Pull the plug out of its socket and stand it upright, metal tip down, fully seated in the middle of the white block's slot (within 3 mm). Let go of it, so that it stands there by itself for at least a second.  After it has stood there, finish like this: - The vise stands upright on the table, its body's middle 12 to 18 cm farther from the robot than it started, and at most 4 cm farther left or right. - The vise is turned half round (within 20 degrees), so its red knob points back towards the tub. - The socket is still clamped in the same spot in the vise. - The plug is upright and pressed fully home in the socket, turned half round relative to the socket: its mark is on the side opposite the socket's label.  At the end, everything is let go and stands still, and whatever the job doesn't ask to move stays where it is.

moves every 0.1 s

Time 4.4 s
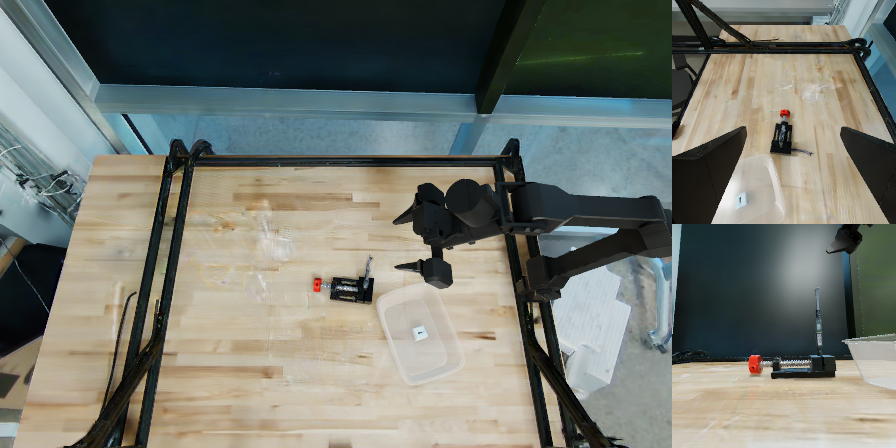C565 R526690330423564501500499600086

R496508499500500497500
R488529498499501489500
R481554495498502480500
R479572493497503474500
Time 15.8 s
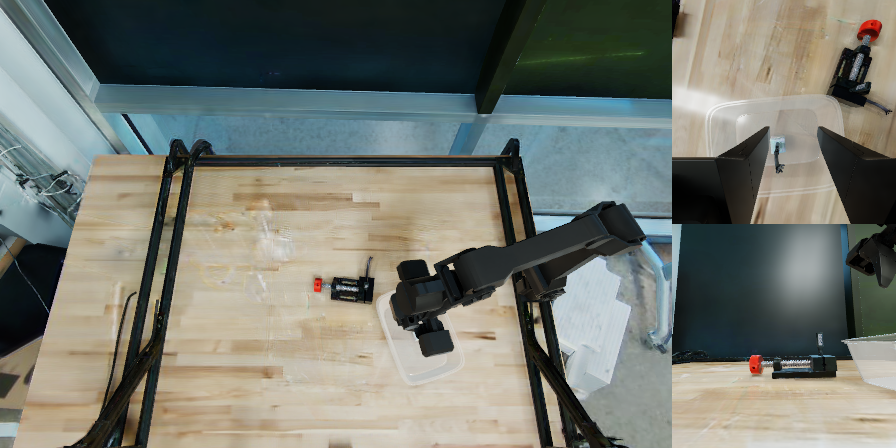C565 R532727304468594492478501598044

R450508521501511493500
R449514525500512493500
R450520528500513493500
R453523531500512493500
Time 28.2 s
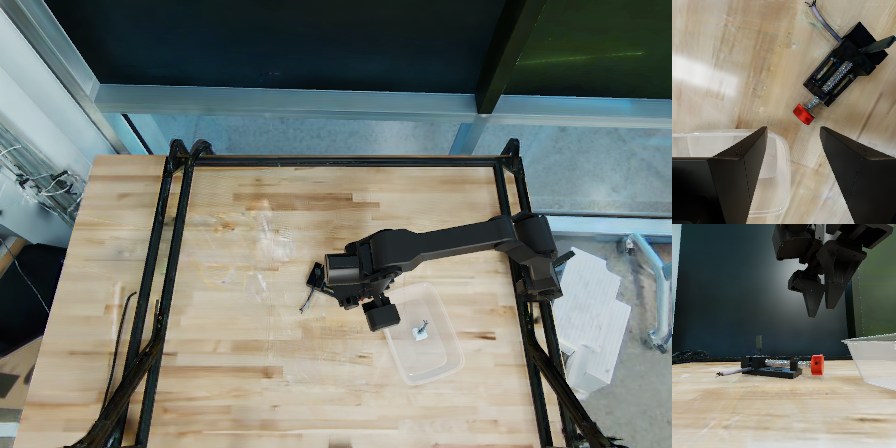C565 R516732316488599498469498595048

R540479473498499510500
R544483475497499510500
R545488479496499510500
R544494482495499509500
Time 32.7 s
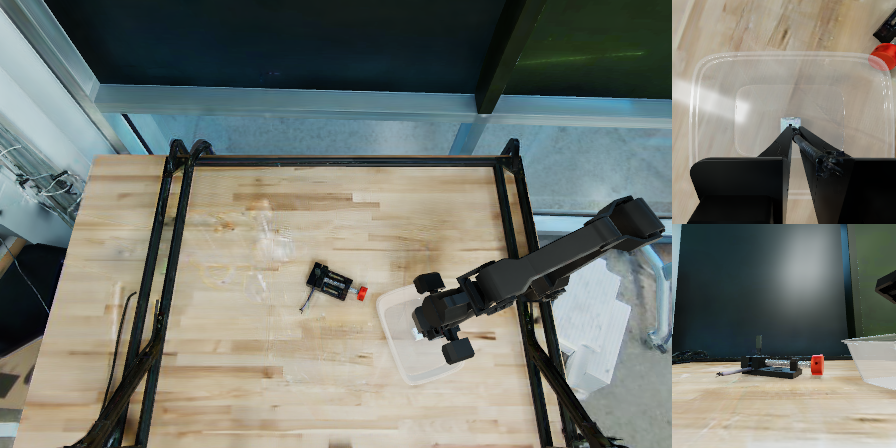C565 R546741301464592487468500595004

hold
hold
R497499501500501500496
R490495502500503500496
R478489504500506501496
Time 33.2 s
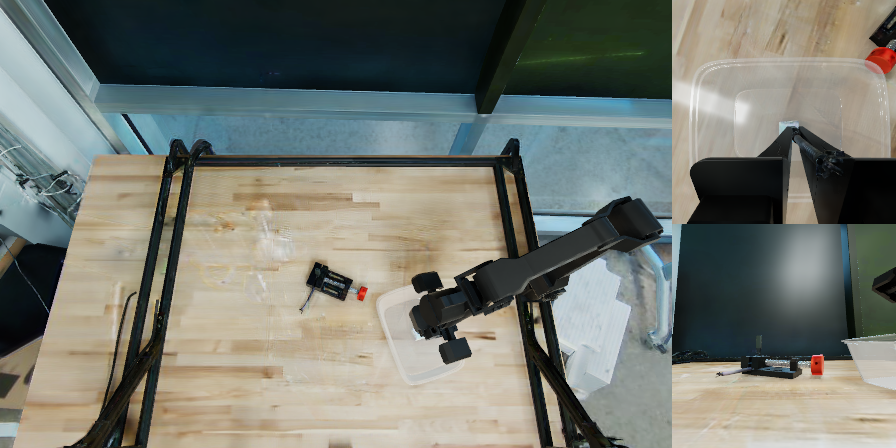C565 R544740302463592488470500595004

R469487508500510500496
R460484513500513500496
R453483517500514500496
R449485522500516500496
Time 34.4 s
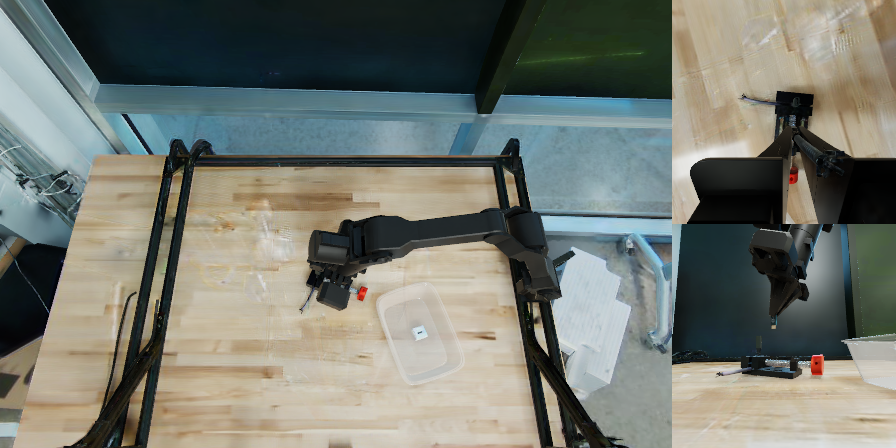C565 R494731332463592511529500596004

R489502514500505500496
R495501505
R499500502
hold
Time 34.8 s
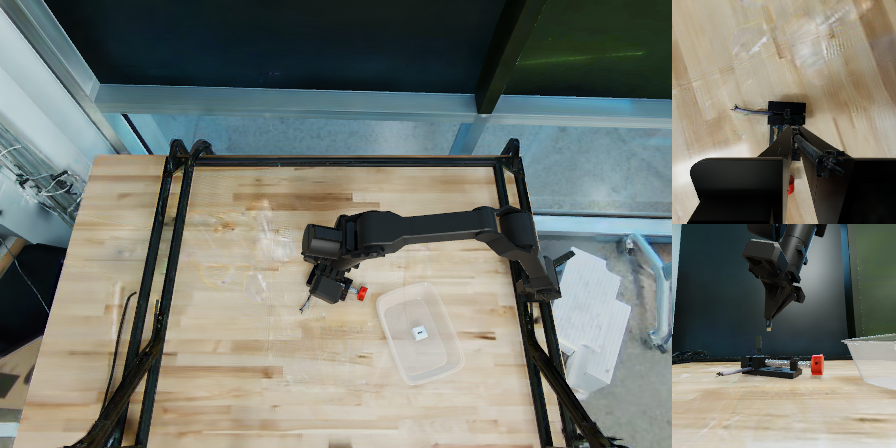C565 R492731334463592512532500595004

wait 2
R498500500
R497501500
R495502501
R495501500
R495501500
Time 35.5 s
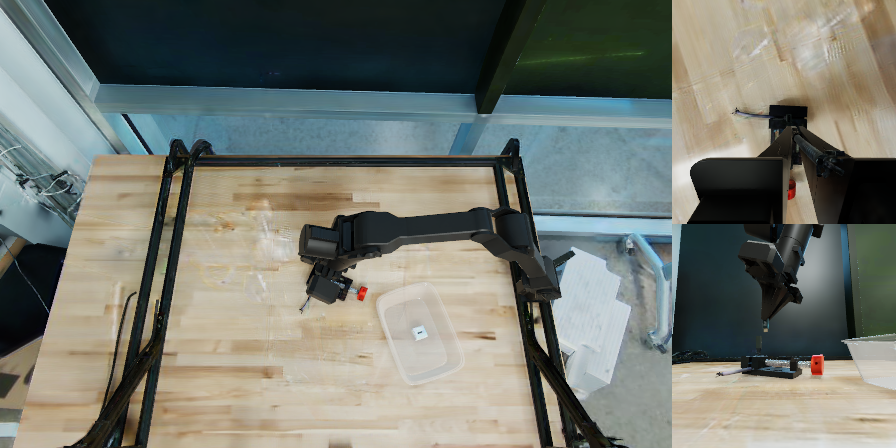C565 R490732334463592512532500595004

R495501501
R495501501500499500496
R496502501
R496501501
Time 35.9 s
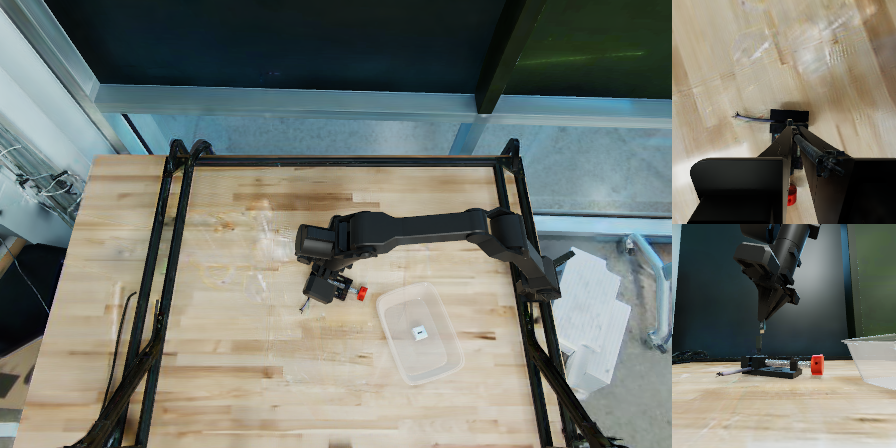C565 R488732334463592512532500595004

R496501500
R496502501
R498501501
hold
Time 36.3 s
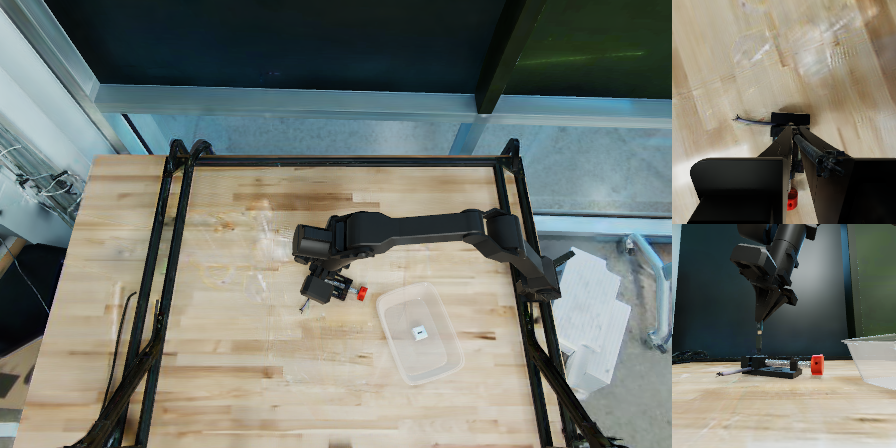C565 R487733334463592512532500595004

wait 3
R499501500
hold
R499501500
R499503500
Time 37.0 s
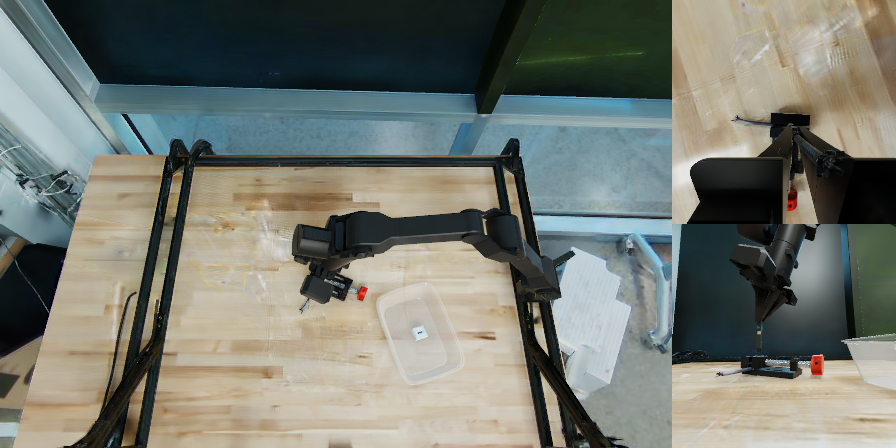C565 R487733335463592512532500595004

R500505499
R500505500
R500505500
R500506500
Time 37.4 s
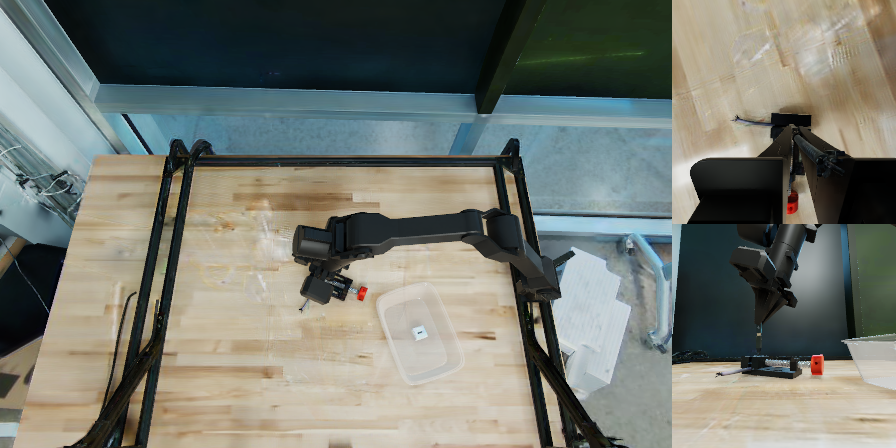C565 R487734334463592512531500595004

R500506500
R500506499
R500503500
R500503500
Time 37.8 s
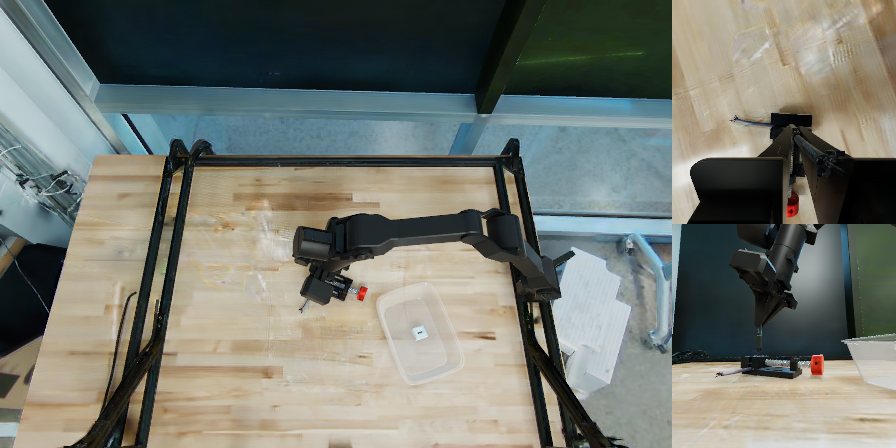C565 R487735334463592512531501595004

R501502501
R500502500
R500502499
R500503499
hold
R500500500500499500516
R500499500500499500516
R502496499500499500538
R505491498500500500520
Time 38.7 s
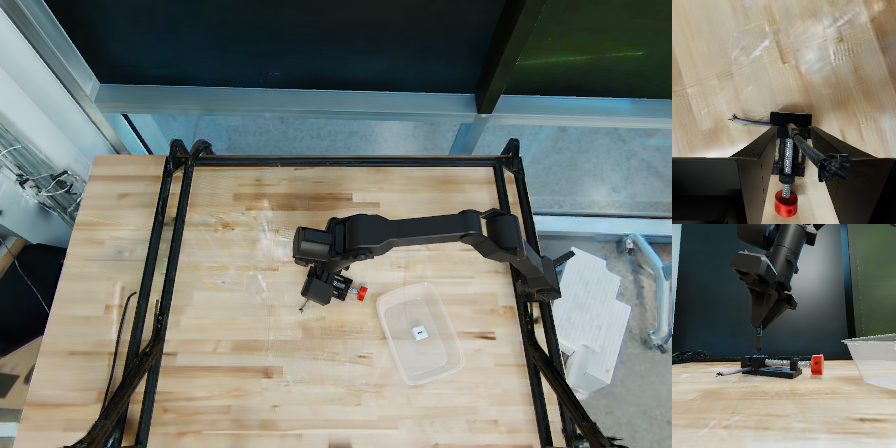C565 R487735334463592512531500595039

R503492498500500500512
R501496500
hold
hold
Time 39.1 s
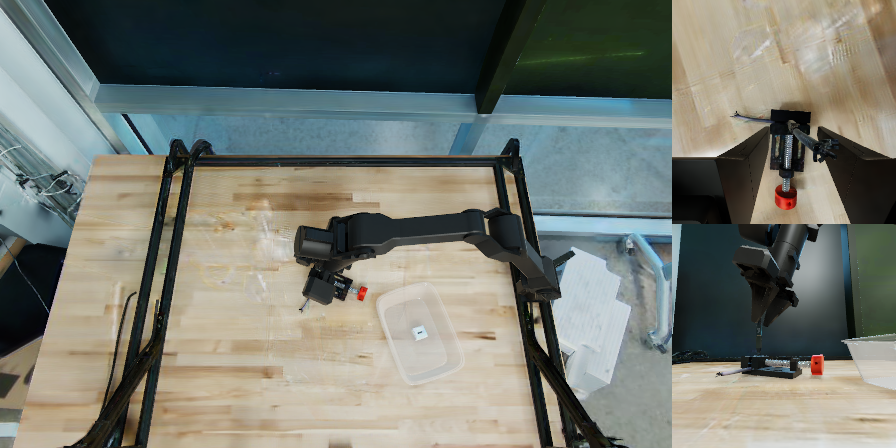C565 R488734334463592512530500595044

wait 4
R501500499
R505505497500501501500
R509510494
R514515491501502502500
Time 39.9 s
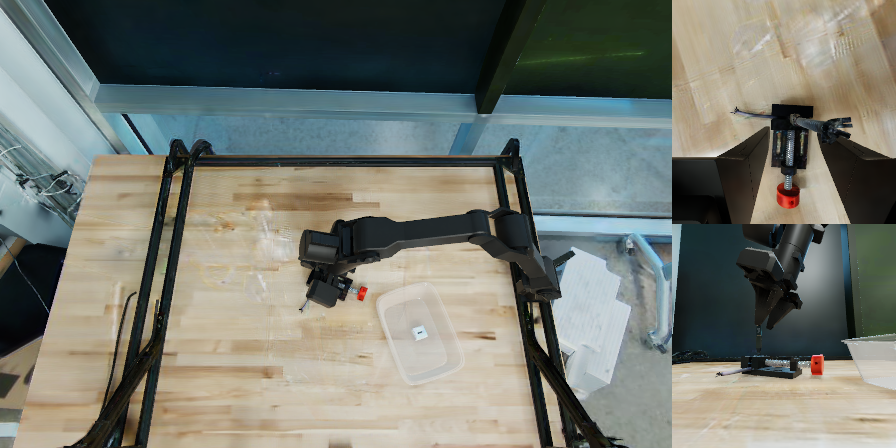C565 R491736333462592512531500595044

R519517489501502502500
R523520490501502502500
R523519492501502502500
R523517494501502502500
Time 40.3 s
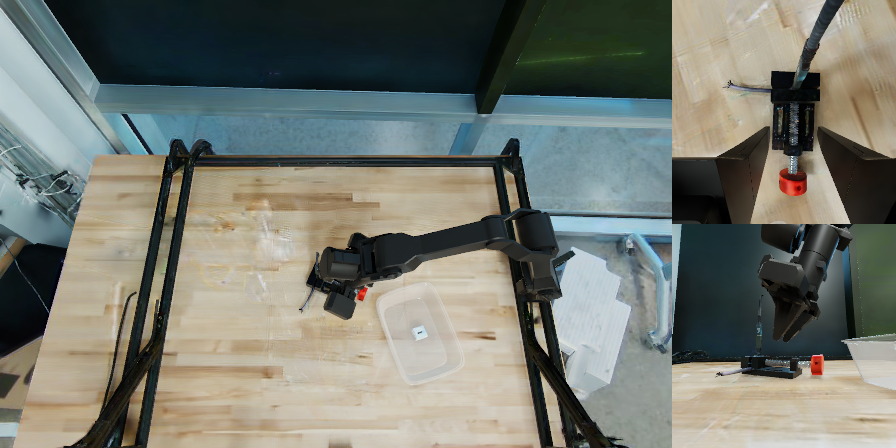C565 R500743329460590515534500594044

R519514494500501502500
R513509497
R505504499
hold
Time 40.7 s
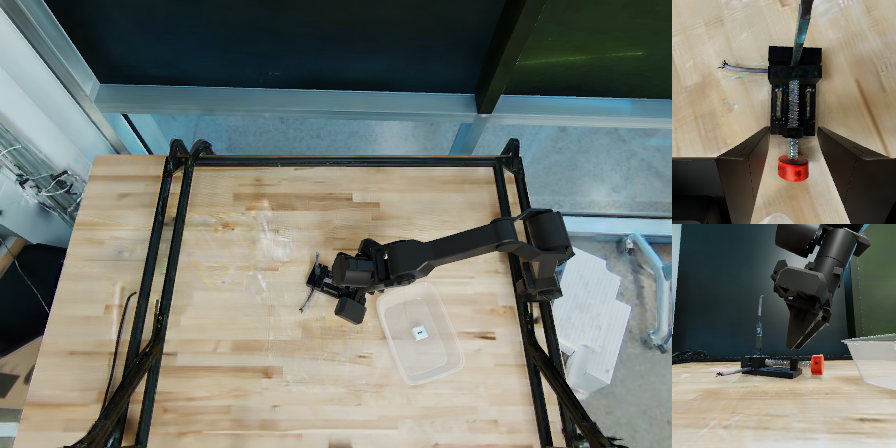C565 R504746327459590515534500594044

hold
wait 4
R500504500
R500509500500501500500
R500512501
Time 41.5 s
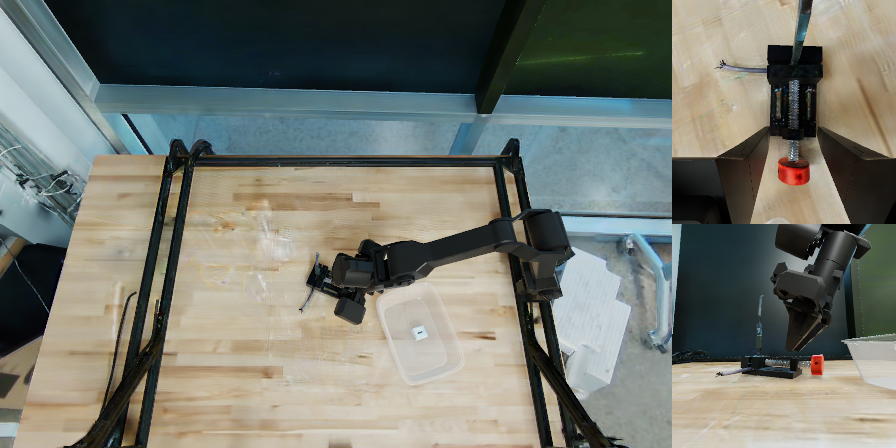C565 R504748328458590515535501594044

R500511501
R500509501
R500505500
R500505501501500500495
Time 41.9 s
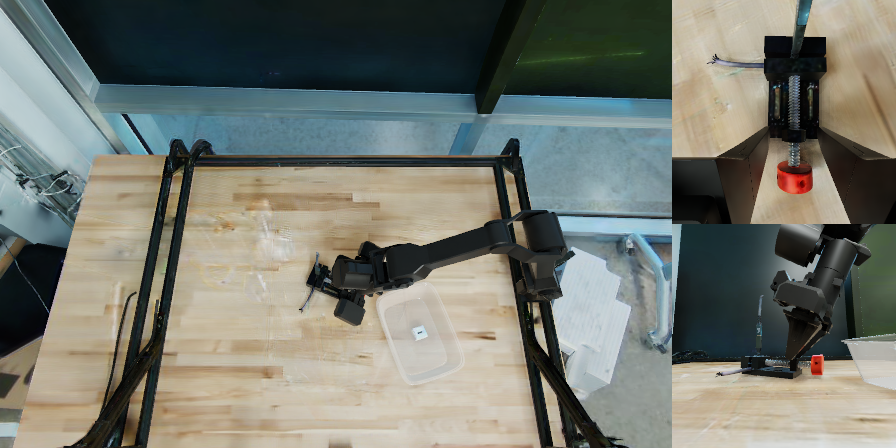C565 R504751328458590515535500594042

R500506501500500500495
R501507500
R501507500
R500505500
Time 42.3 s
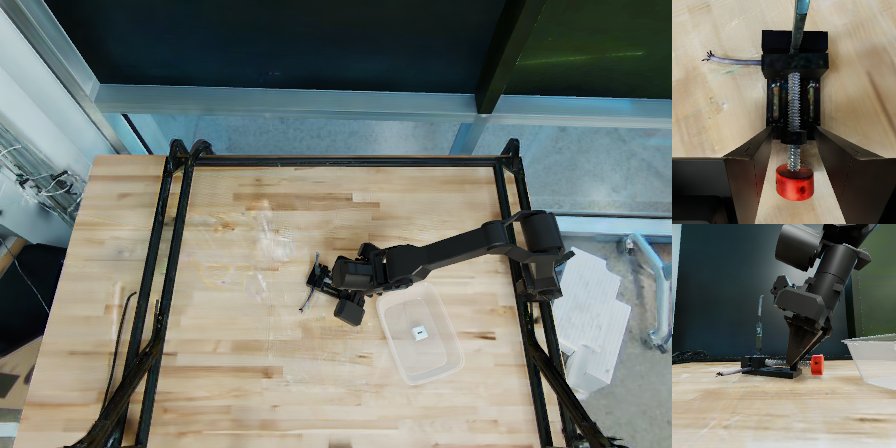C565 R504753328458590515535501593039

R501506500
R501505501
R501503500500500500461
R501502499500500500461
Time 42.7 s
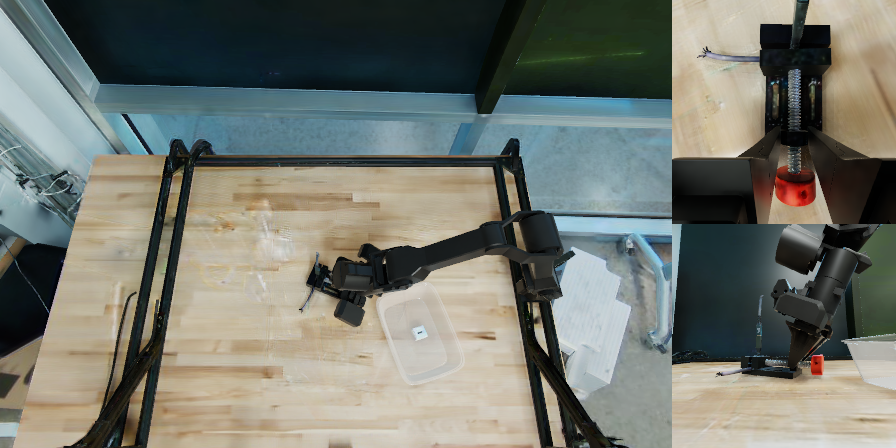C565 R504754328458590515535501594022

R501501500500500500476
R501501501501500499480
R501501501500500499480
R500501500500500500480
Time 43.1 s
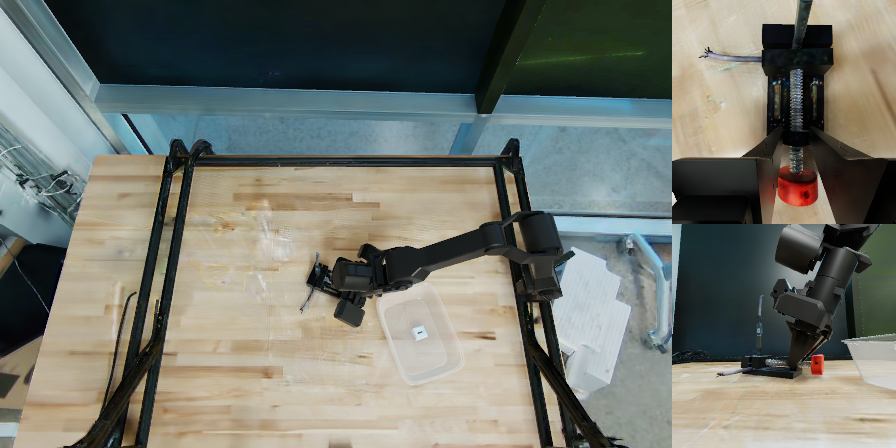C565 R504754328458590515535501594020

R500494500
R501489500
R500488500
R499492500
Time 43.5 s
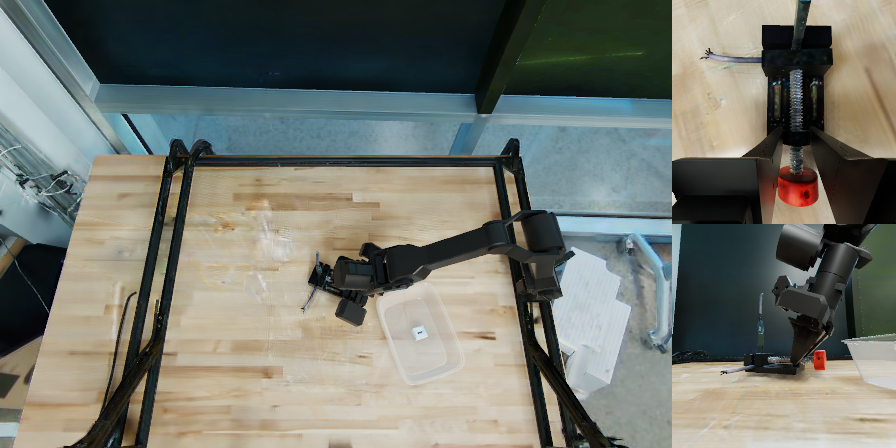C565 R505753328460590515535500594020

R497495500
R498497501
R498497500
R498497500
R498497500
R498498500
hold
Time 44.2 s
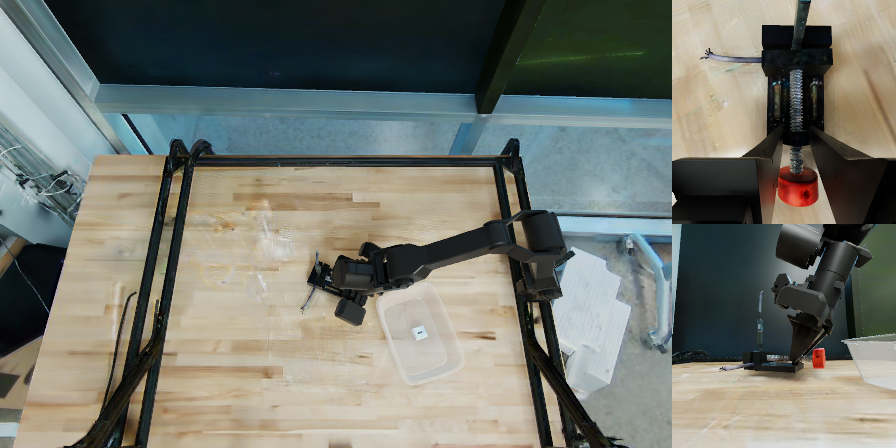C565 R505752328459590515535500594020

R494498499500499500490
R481498498500495500490
R466497496500489500490
R458497496501486500490
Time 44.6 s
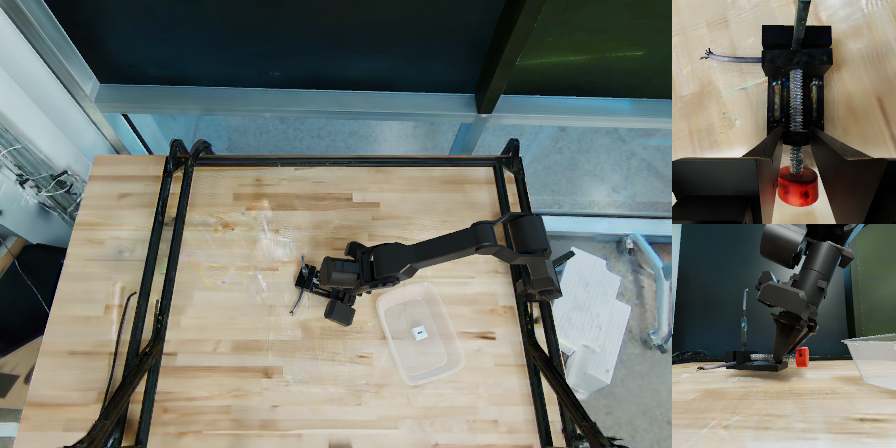C565 R495751327458590511526500596020

R457498496501485500490
R464500497501487501490
R476500498500491501490
R490500499500497500490
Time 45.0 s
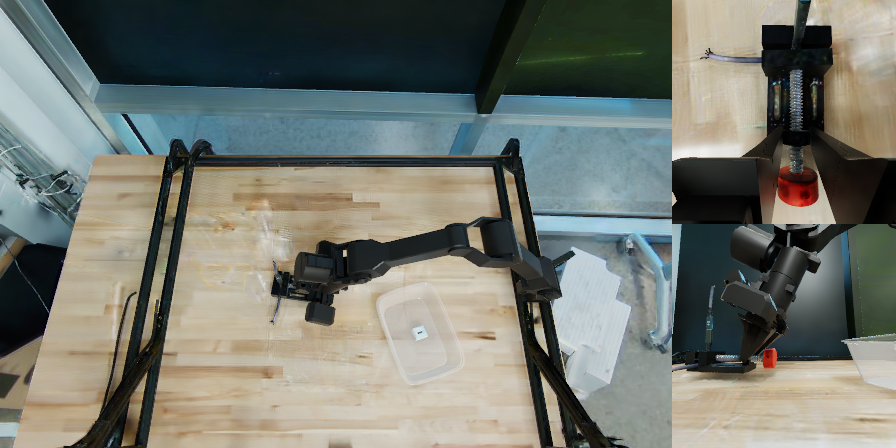C565 R483752326456590505511500599020

R498500501
hold
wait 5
R500502500
R500504499
